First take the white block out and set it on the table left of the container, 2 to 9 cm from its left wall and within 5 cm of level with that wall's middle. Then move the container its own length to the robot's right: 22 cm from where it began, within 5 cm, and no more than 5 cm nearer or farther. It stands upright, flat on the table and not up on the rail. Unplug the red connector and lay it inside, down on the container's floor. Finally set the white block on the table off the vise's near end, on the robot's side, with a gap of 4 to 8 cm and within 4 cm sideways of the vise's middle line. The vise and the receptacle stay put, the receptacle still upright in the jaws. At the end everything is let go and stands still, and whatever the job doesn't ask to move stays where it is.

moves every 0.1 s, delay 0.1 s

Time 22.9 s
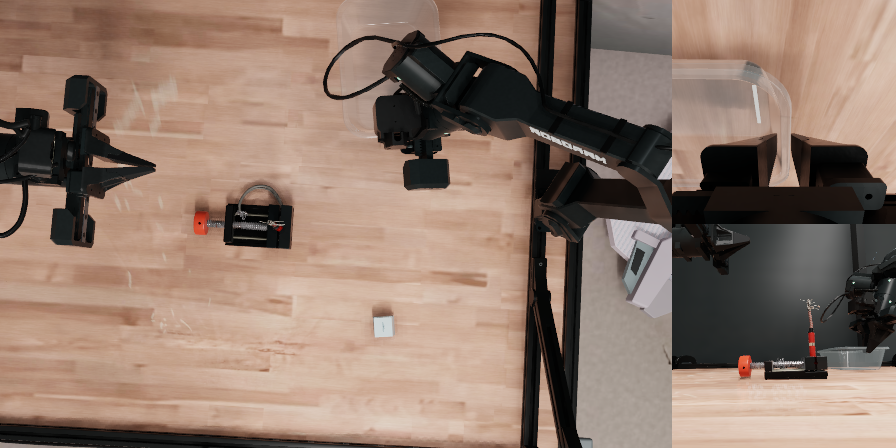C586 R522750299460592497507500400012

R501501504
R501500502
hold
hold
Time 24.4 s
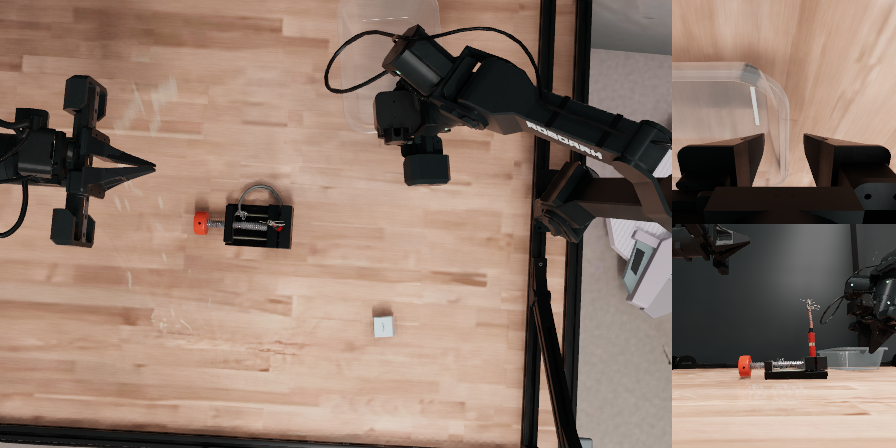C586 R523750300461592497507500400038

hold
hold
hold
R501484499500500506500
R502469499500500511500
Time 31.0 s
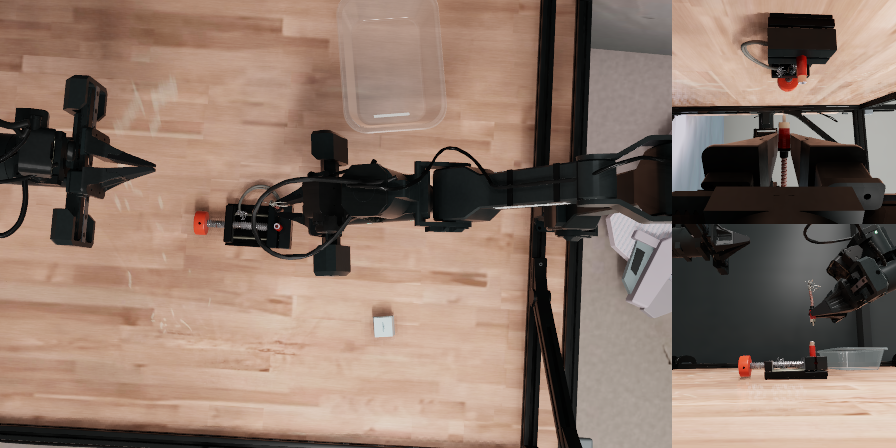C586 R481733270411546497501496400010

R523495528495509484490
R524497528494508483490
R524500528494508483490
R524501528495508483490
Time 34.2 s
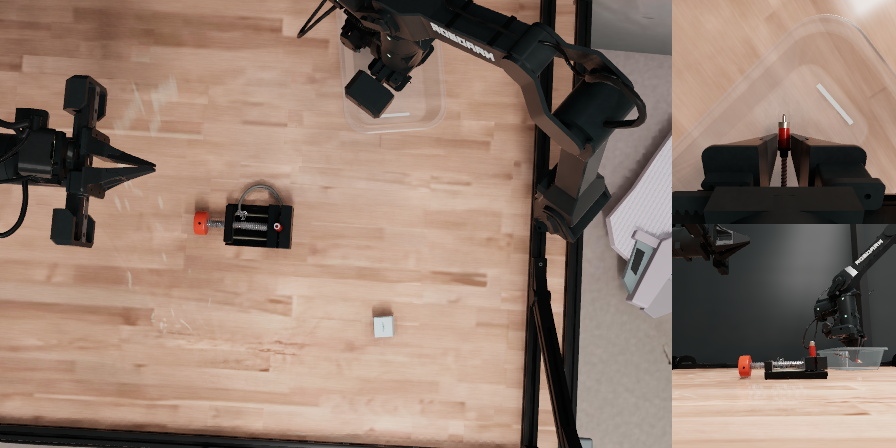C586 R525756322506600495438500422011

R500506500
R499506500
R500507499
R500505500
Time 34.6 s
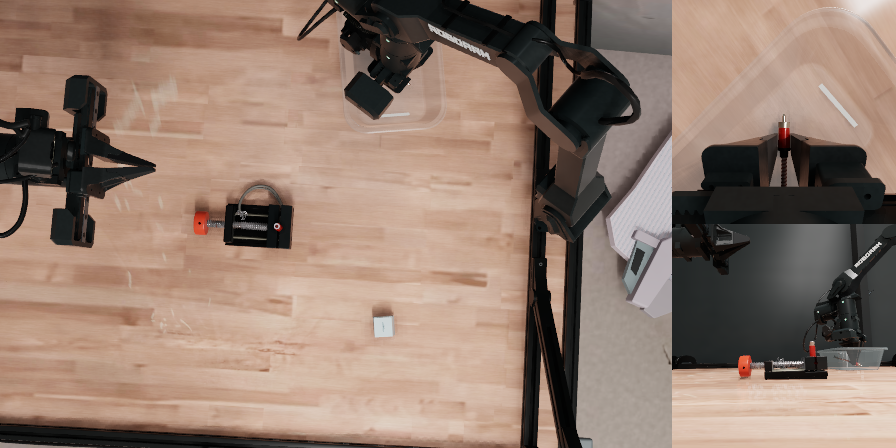C586 R525758322506600495438500422011

hold
hold
hold
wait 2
R500499500500501499532
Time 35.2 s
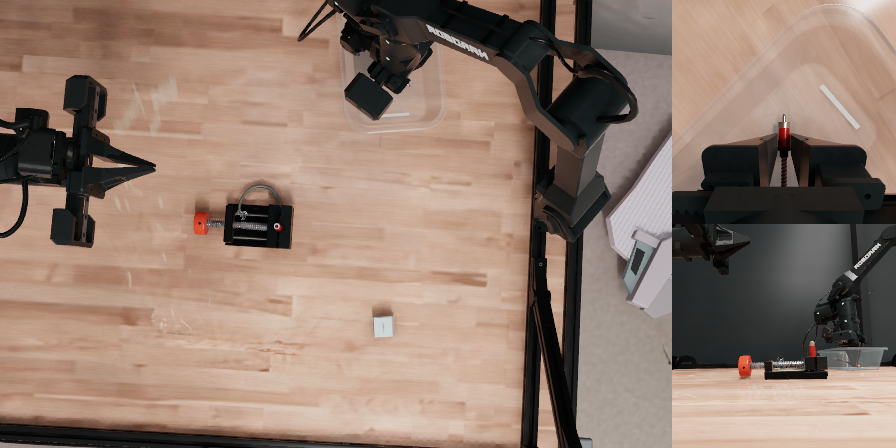C586 R525759322507600495438500422011

R501500500500501499532
R500500499500500500526
R500500500500500500507
hold
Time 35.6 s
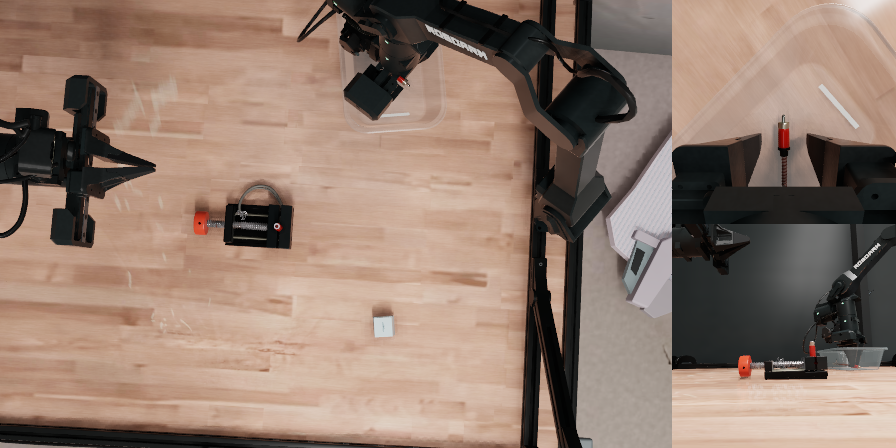C586 R525759322507600494437500422041

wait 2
R500483500
R501467499
R500452492501498502500
R501447486501497504500
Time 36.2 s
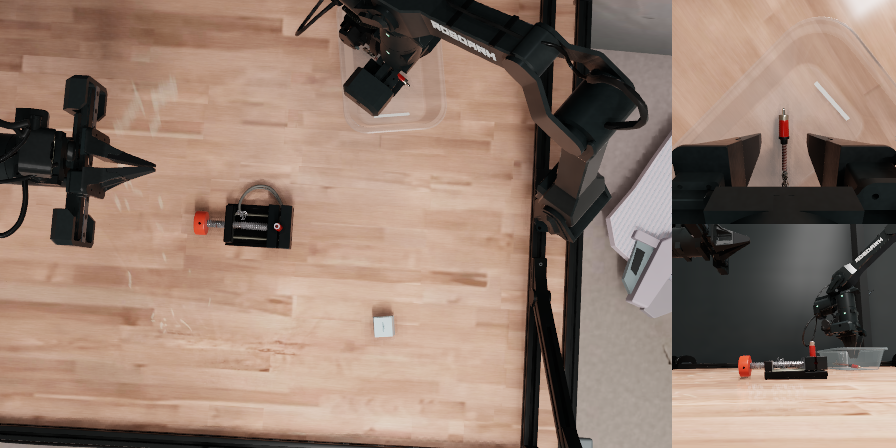C586 R525753322507600495437500422041

R499462475502494507500
R499481467502493509500
R498490463503492510500
R499493477502495506500
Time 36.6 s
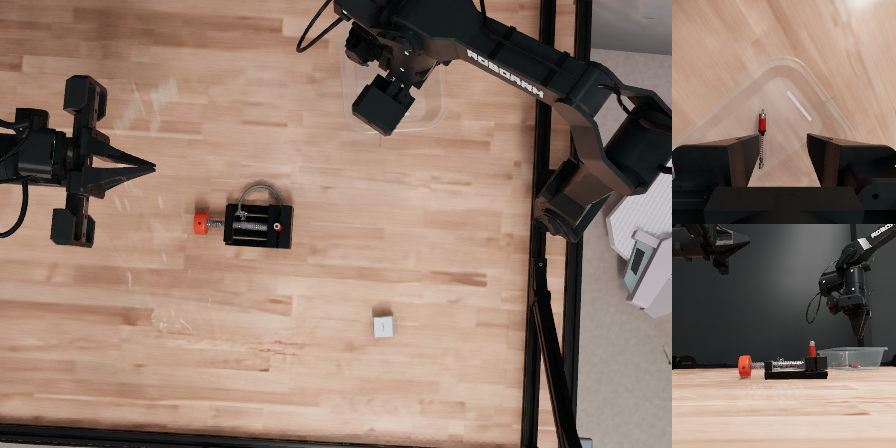C586 R525737311497600498444497417041

R499498477502495506500
R499502470502493508500
R498502462502491510500
R499500476501495506500
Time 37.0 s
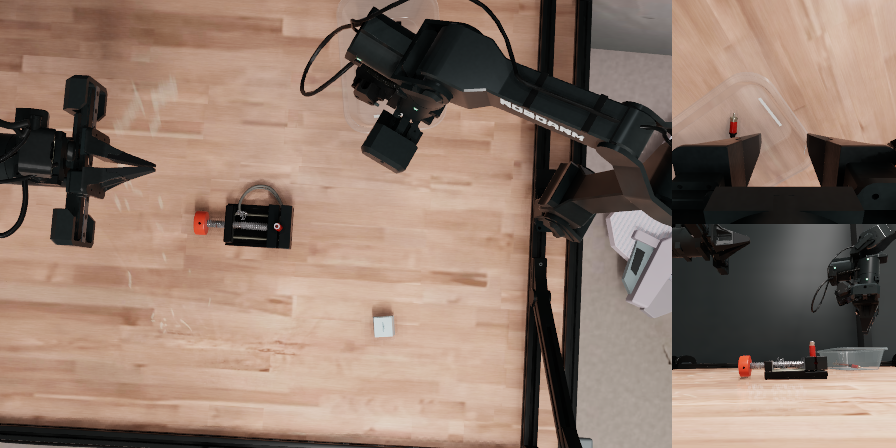C586 R524736302488599500451495413041

R499501477502495506500
R499501470503493509500
R499502462502492510500
R499501476501495506500
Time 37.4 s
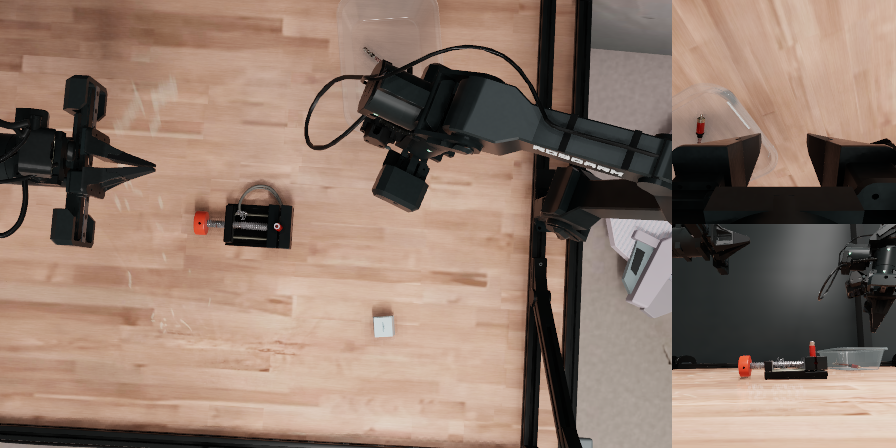C586 R524737289476597502461492408041

R499501477502495506500
R499501470502494508500
R499503462502492510500
R499501475502495507500
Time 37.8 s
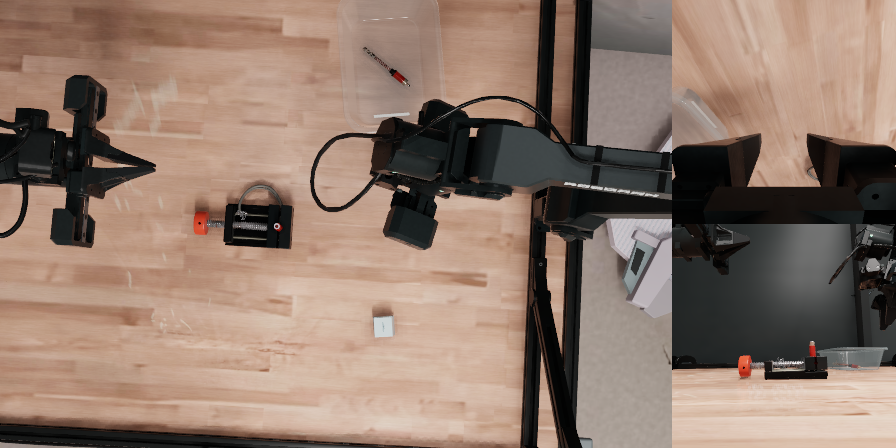C586 R524737277465594501470490405041

R499502476502495506500
R499503470502494507500
R499505462502492509500
R499503474502495507500
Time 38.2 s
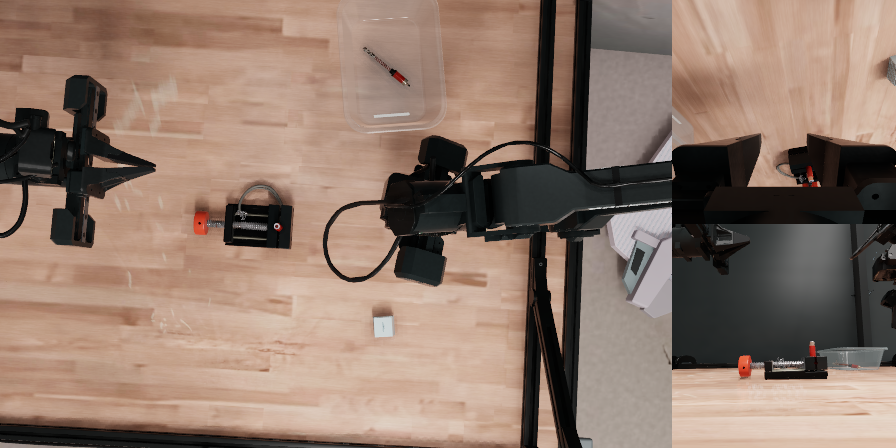C586 R523738265456590501480491402041

R499505475502496506500
R498506470502495507500
R497506463502493509500
R498505475502495506500
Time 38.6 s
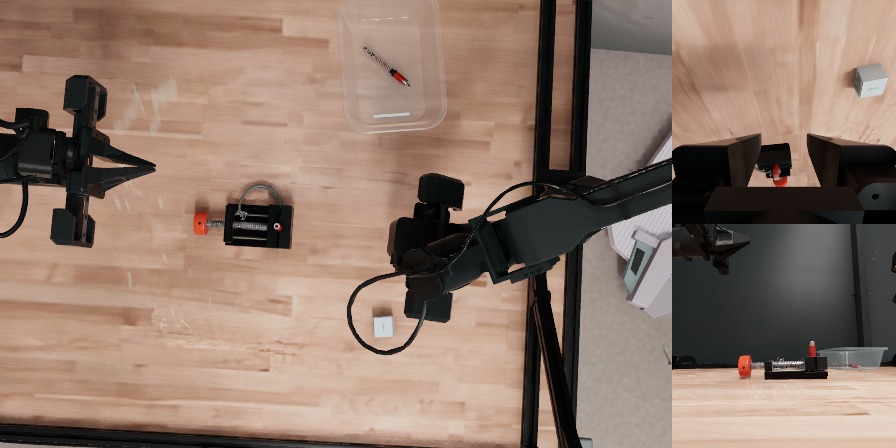C586 R522740253447585500488492401041

R498506475501495506500
R498508470502495506500
R499509467502494507500
R498507476501496506500
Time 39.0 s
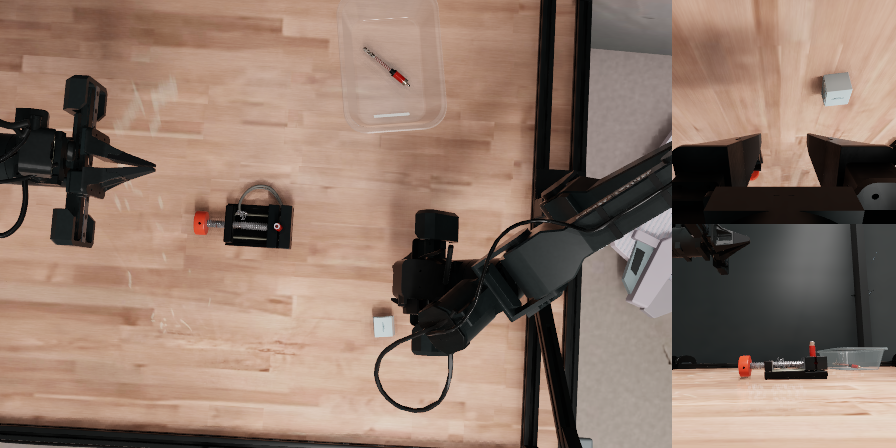C586 R522743242439580498497494400041

R499507481501497504500
R499505483501497503500
R499504485501497503500
R498503488501498503500
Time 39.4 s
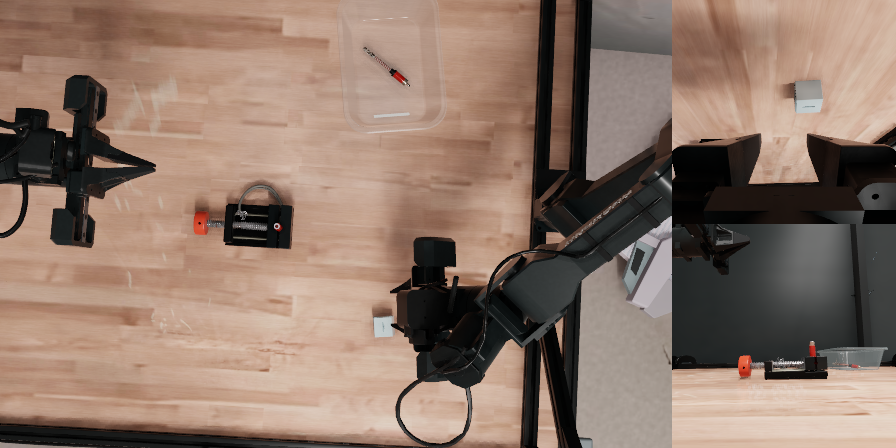C586 R521746234435576496502496400041

R499503490
R500502492500499502500
R500502493
R500503495501499501500
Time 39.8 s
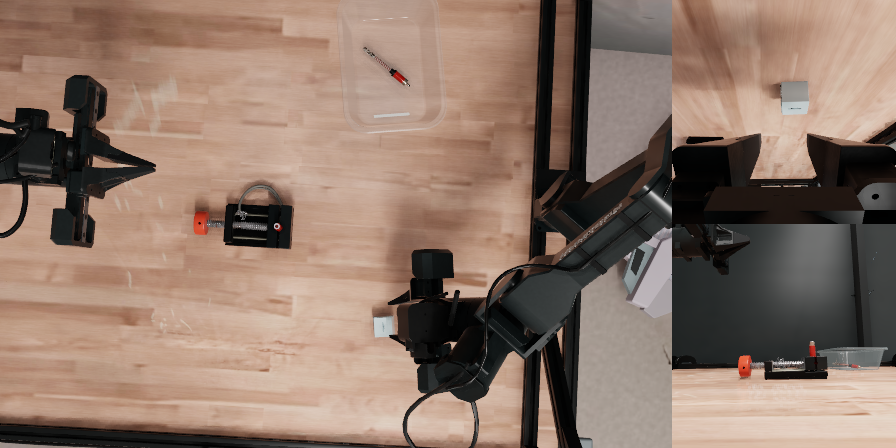C586 R521747230433574495504497400041

R499502495
R499501494500499501500
R500501495
R500500498
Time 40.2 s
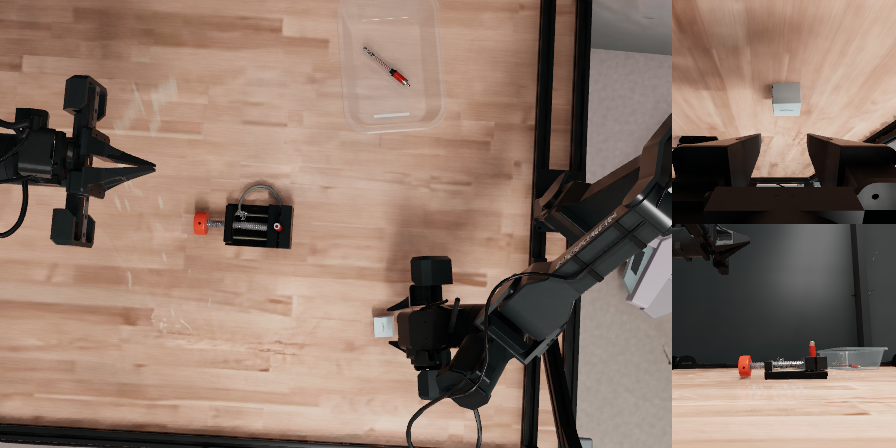C586 R520747229432573495505498400041

hold
hold
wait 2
R501502500501499495519
R501503499501499490519
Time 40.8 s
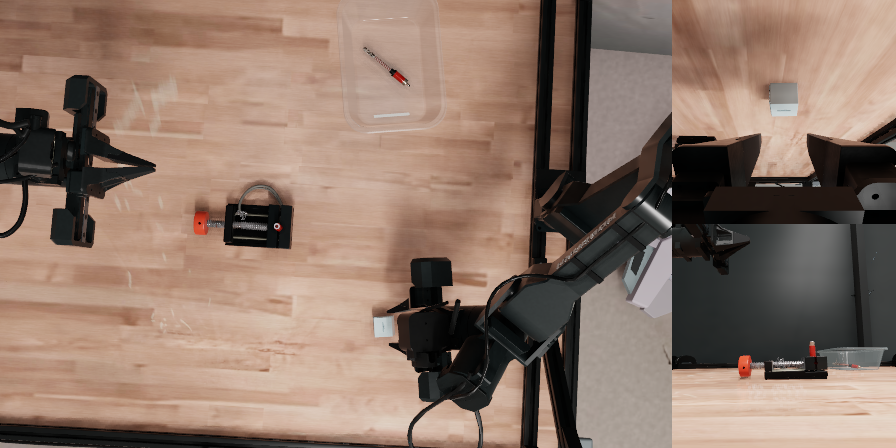C586 R520747228432573494506497400044

R501504499501500485512
R501506499501500482500
R499509499501500481500
R499511499502499481500
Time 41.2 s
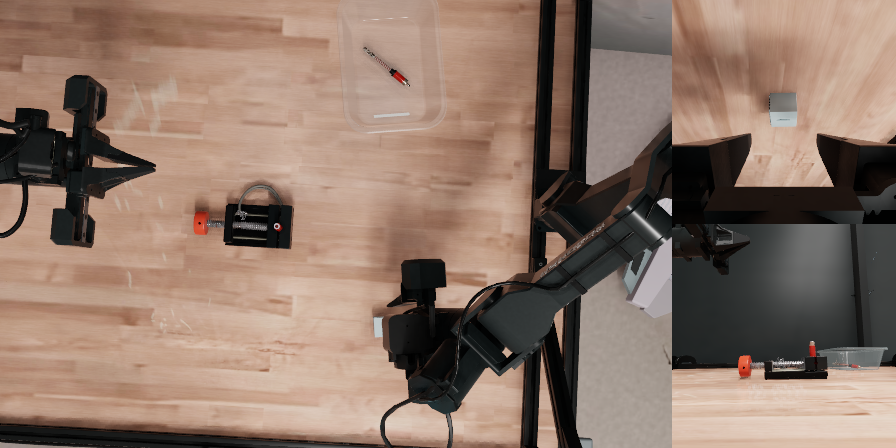C586 R521749228449586496505498400059

R498513499501499488500
R496513499500500494500
R496513499
R497509499500499498500
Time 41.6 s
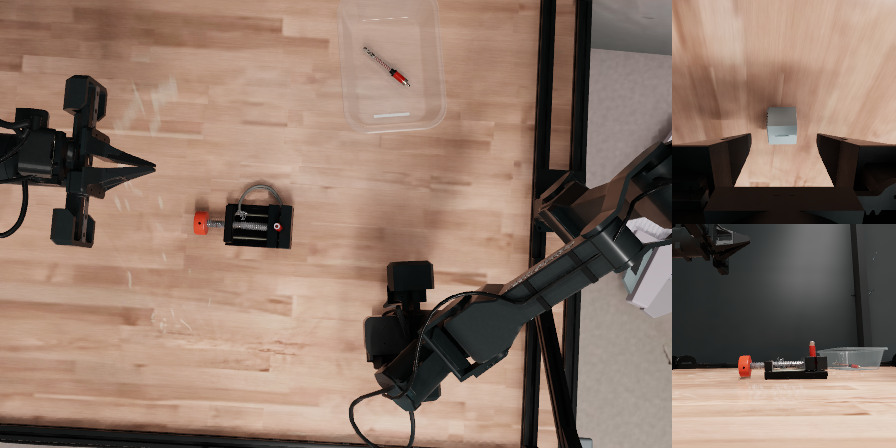C586 R520754227463593496505498400059

R497507500
R498506499500500499500
R498507500501500499500
R499506500501500498500
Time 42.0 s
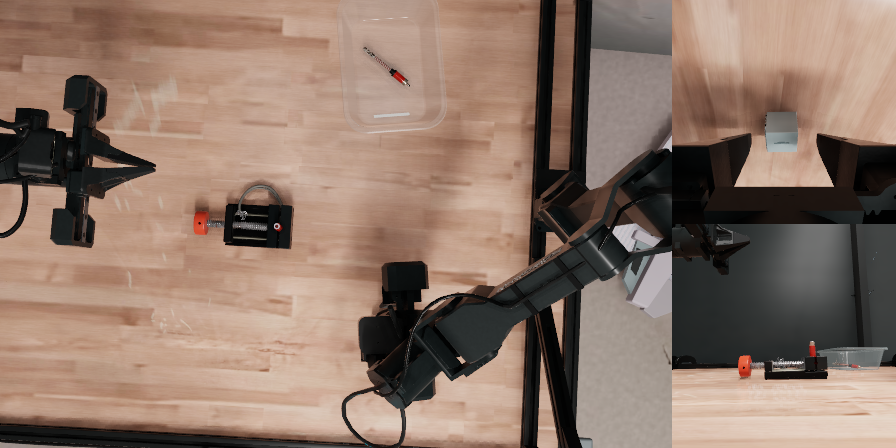C586 R519757227465594496506498400059

R498506500
R498504500
R499502500
hold
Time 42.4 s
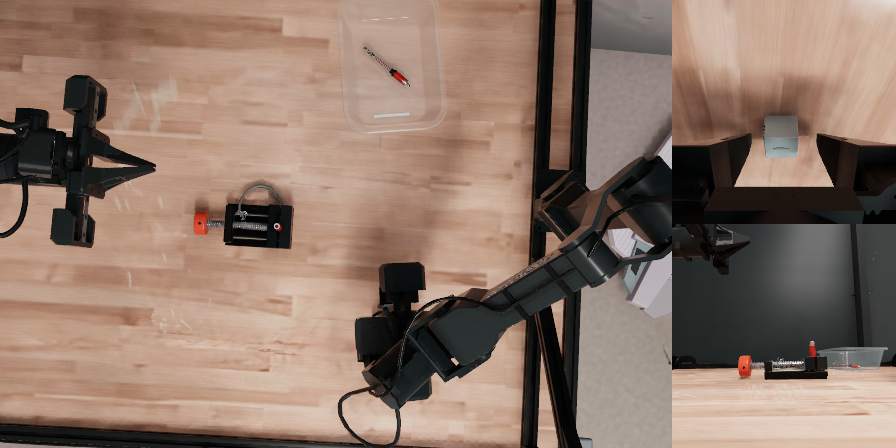C586 R518759227466594497505499400059

hold
hold
R500500500500500500460
R501500500500500500460
R500500500500500500460
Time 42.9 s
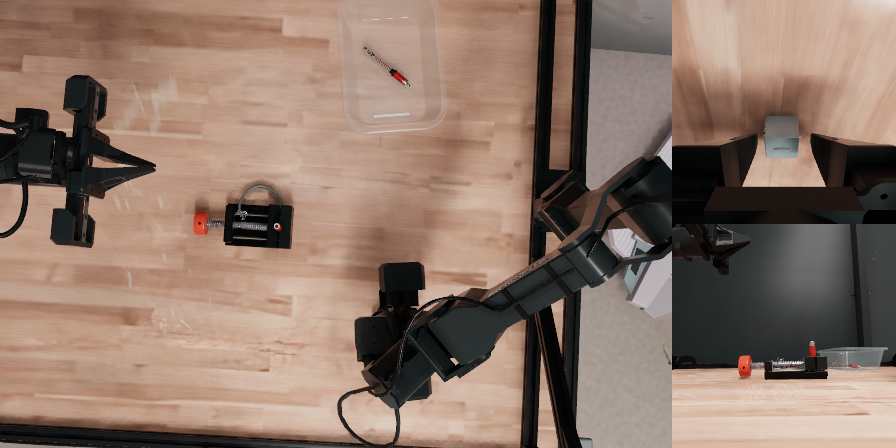C586 R518759227466594497505499400038

R500500500500500500472
R500501500499500500472
R500500499500500500472
R498488506
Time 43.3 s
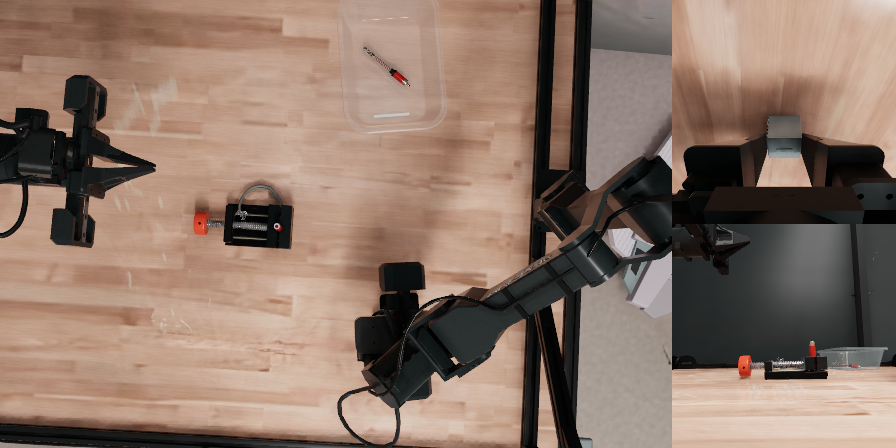C586 R518759227466594497505499400029

R495474511
R491477523501502500490
R487485530501503500490
R486491532501504500490
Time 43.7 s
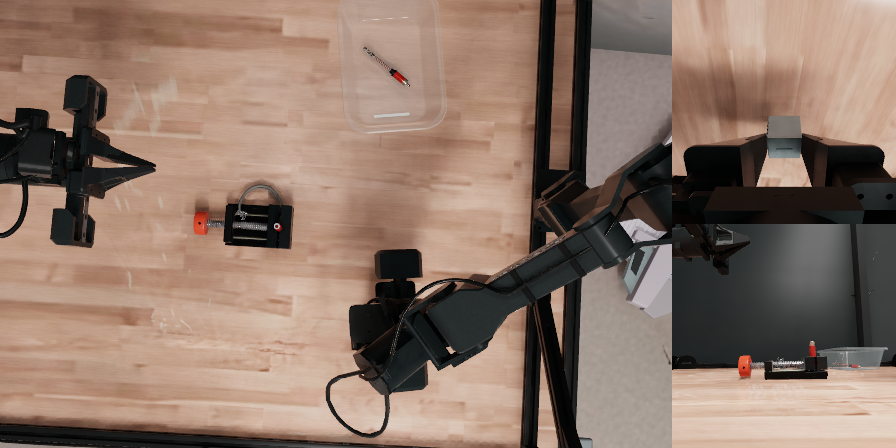C586 R516752233466594498504499400029

R486494532500504501490
R486498532500503501490
R486500533500503500490
R485502533501503500490
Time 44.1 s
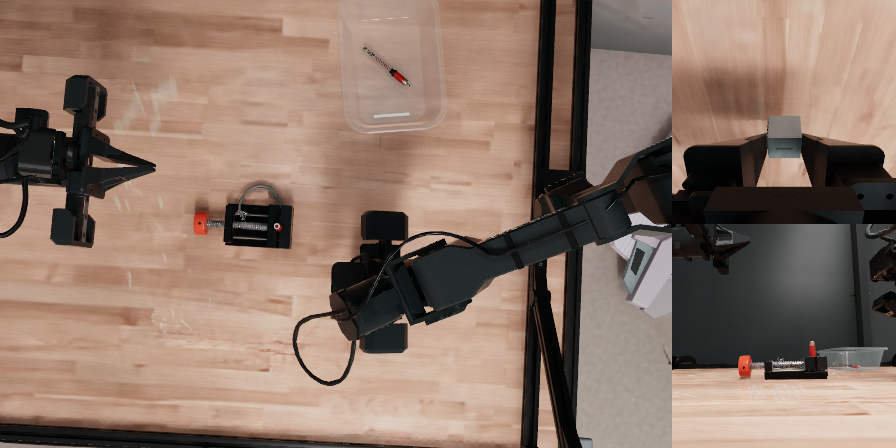C586 R510750246466594500498499400029

R486503531501503500490
R488504527500503500490
R491503519
R493507513
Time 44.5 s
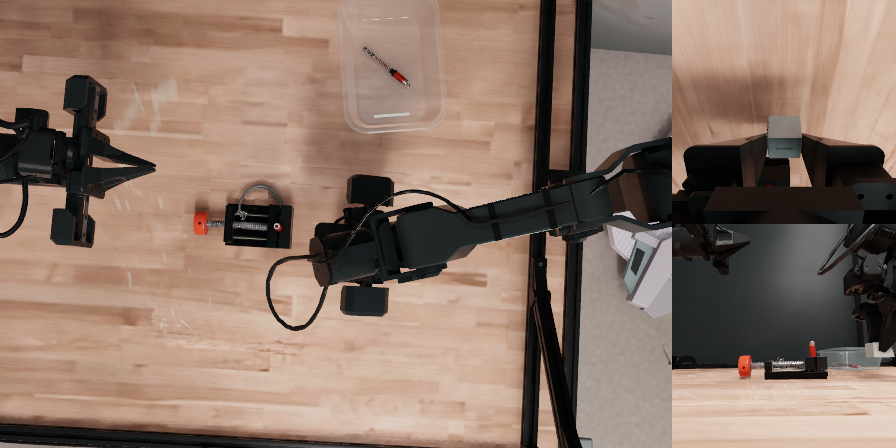C586 R505751258466594502494500400029

R496511508
R497512506501501500490
R498510505
R499508504
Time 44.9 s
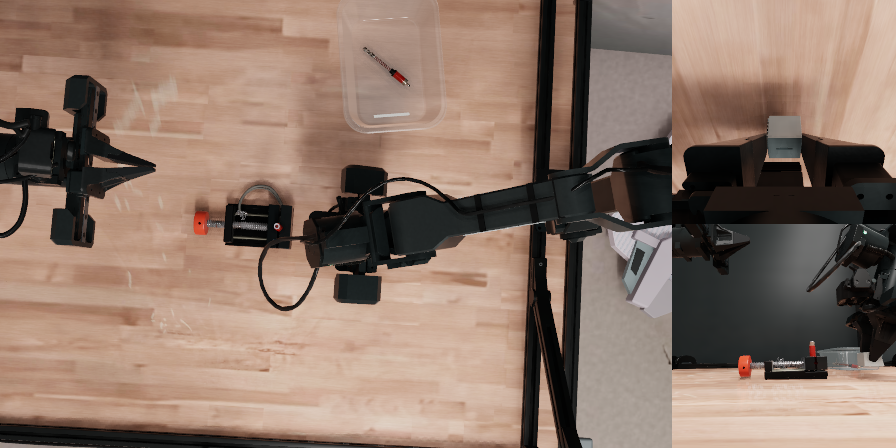C586 R503755261466594502494500400029

R498506504
R499505503
R499505503
R499505503
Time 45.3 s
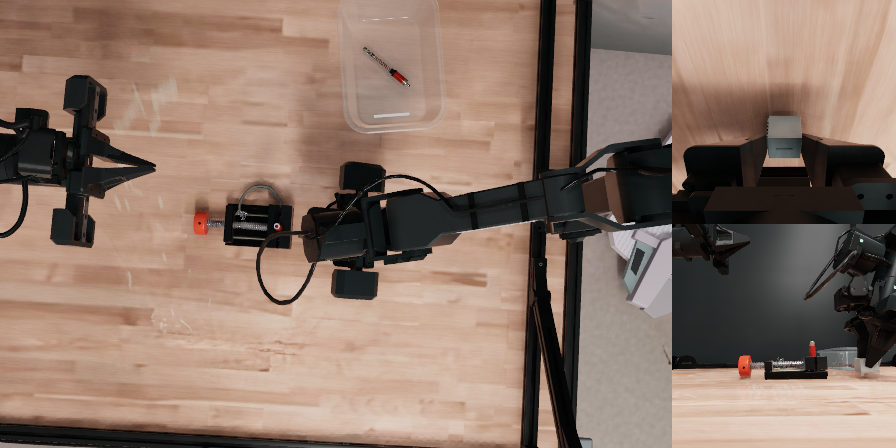C586 R502757262466594503493500400029

R499505502
R499503502
hold
hold
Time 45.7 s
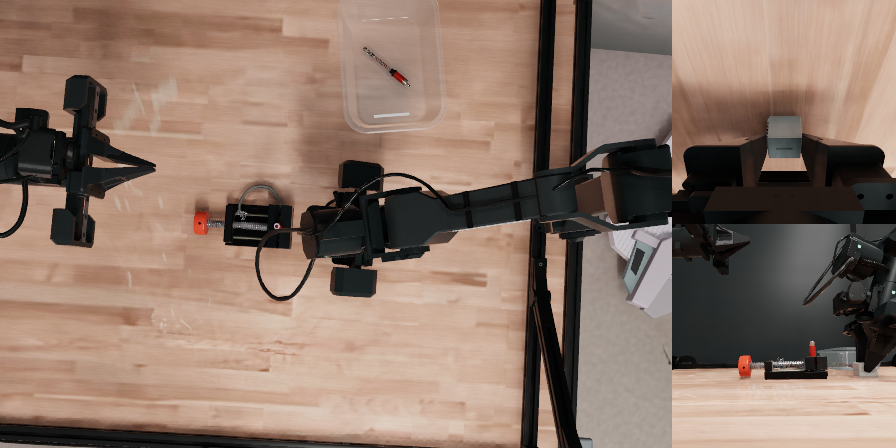C586 R502759263466594503493500400029

hold
R500500500500500500523
R500500500500500500523
R500500500500500500521
R500500500500500500505
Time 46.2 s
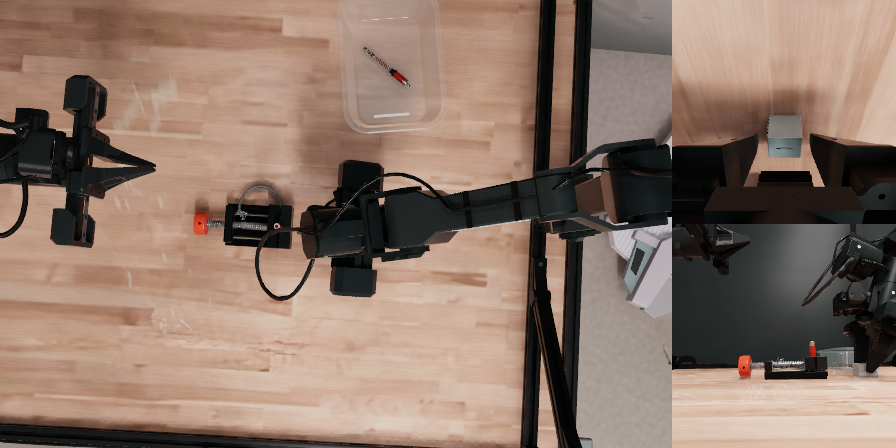C586 R502759263466594503493500400048

hold
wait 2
R504488500
R508476500
R513462500500501503500
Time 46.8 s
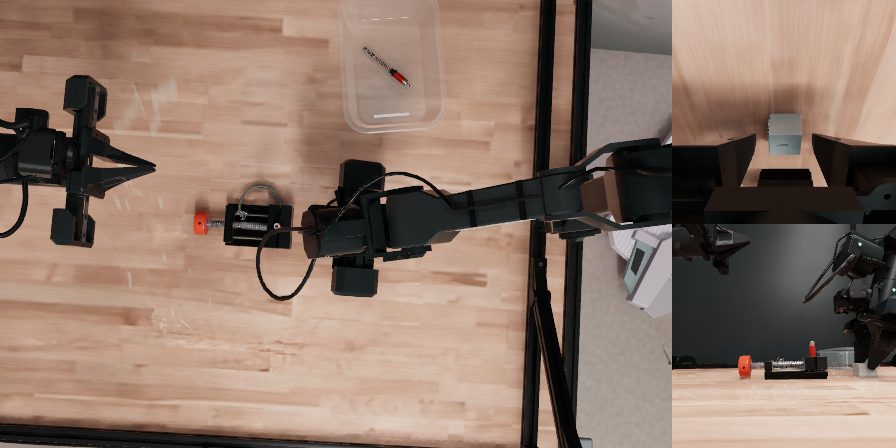C586 R503756263466594503493500400051

R519457499500501505500
R525456498500500508500
R529459499500500509500
R528463498500500510500
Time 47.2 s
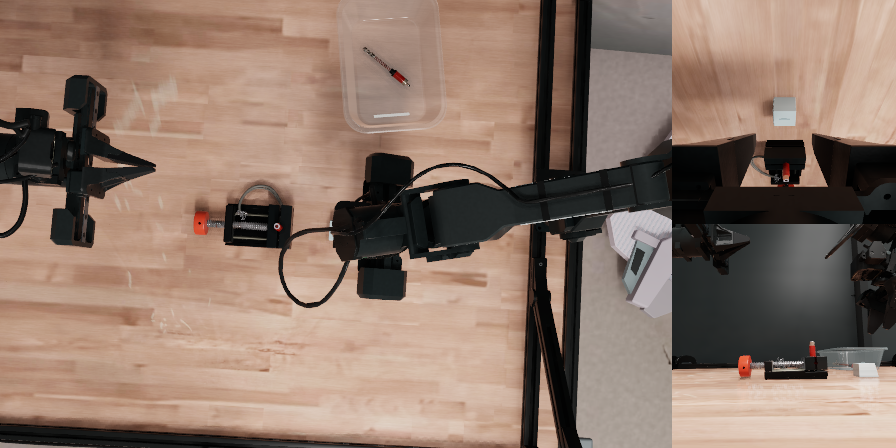C586 R511740262459591502493499400051

R527466498500500509500
R516481499500500505500
R505493500
hold
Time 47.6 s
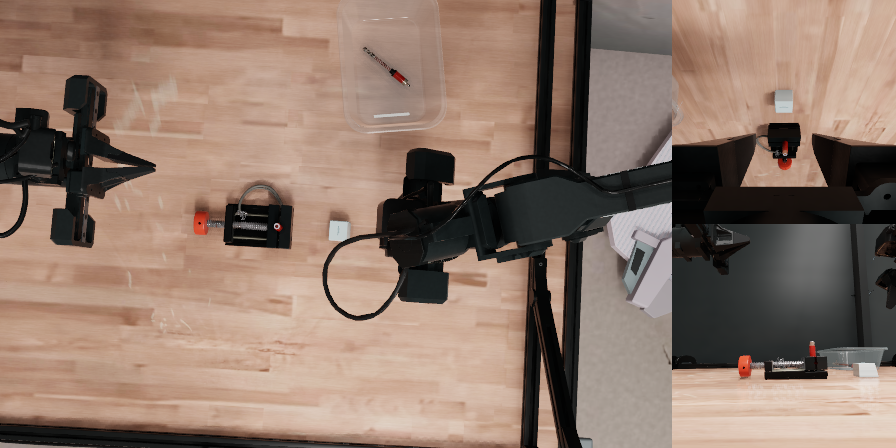C586 R519729262451587502493499400051

hold
hold
hold
hold
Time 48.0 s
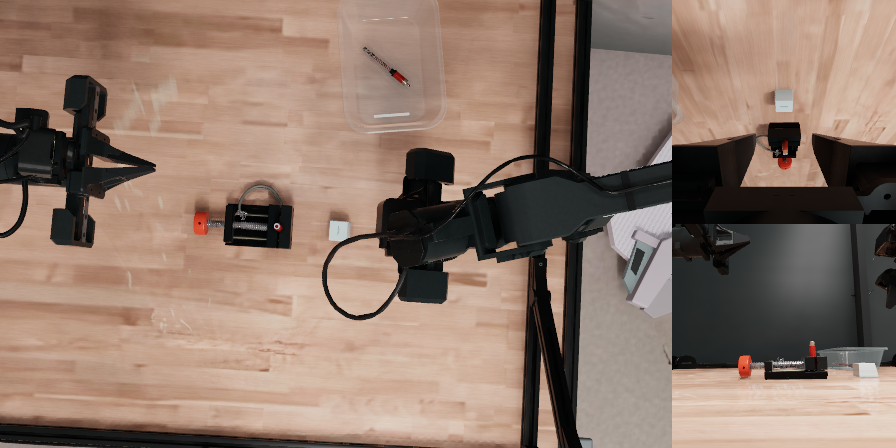C586 R519729262450587502493499400051

hold
hold
hold
hold
